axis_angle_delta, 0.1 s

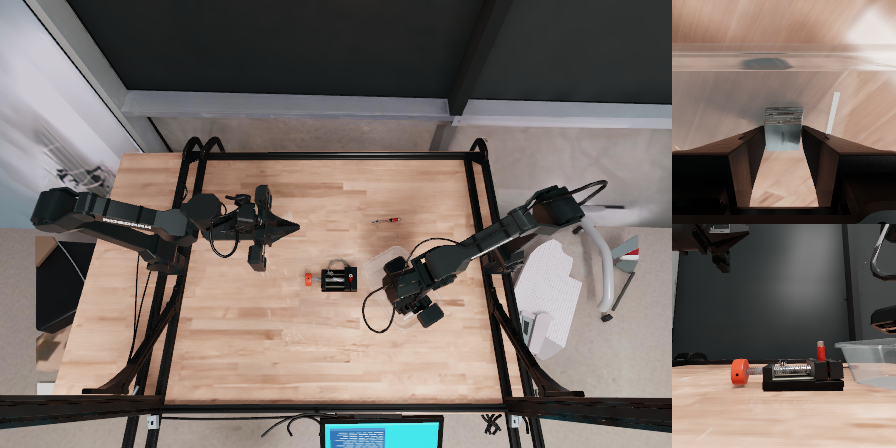R 267 106 22, 18 10 -98, -53 85 -1, 29. Camera 452 344 1028, 0 -42 -91, -100 -1 0

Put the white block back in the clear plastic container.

position: -0.1 -0.1 0.0; rotation: 0.13 0.21 -0.97 0.5; gripper: 4.8
